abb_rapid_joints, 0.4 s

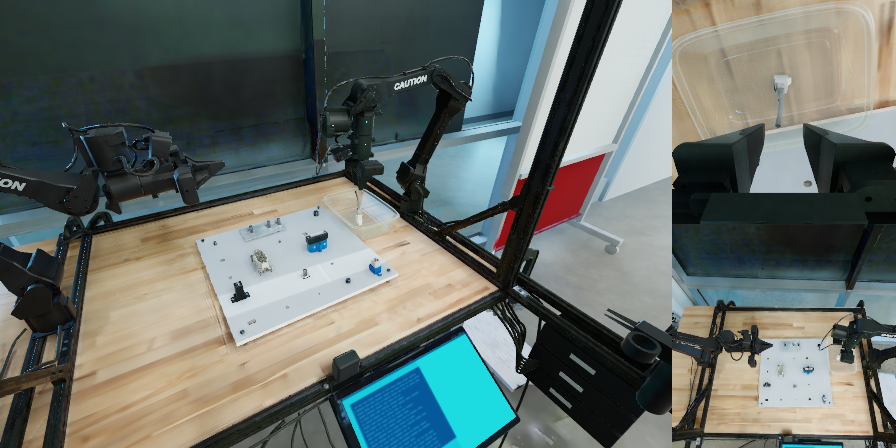R joints -14 67 56 -76 -1 -3, 174 -39 136, 4 1 -100, 18 98 2, 32. Camera 640 670 536, -41 -74 -53, -88 48 0
MoveAbsJ [-13.8,67.1,55.7,-76.1,-1.2,-3.2], vmax, fine, tool0;
g_MoveTo 32.5;

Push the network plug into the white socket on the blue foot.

MoveAbsJ [-13.8,67.7,55.1,-76.2,-0.7,-3.1], vmax, fine, tool0;
g_MoveTo 31.2;
